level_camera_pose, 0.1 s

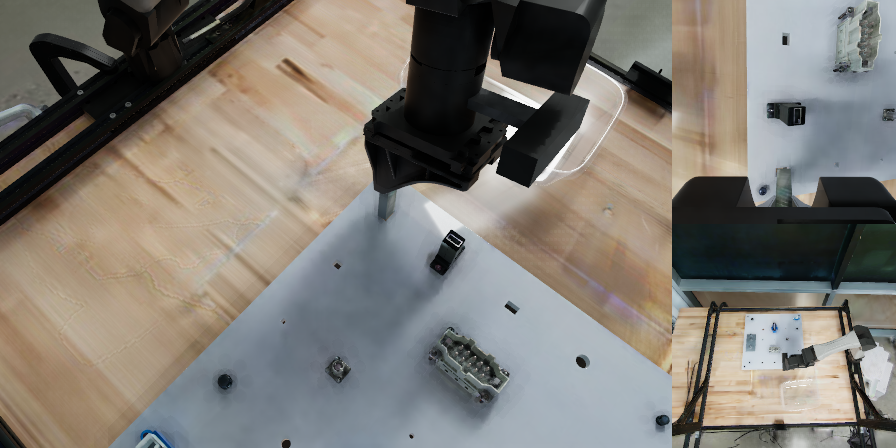R 46 464 282, -1 95 -31, -62 -25 -74, 13. Camera 537, -1 89 45, 100 1 0
R511616320499595469438475426013

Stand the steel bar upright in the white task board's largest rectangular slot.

R511619326495598479438480424000
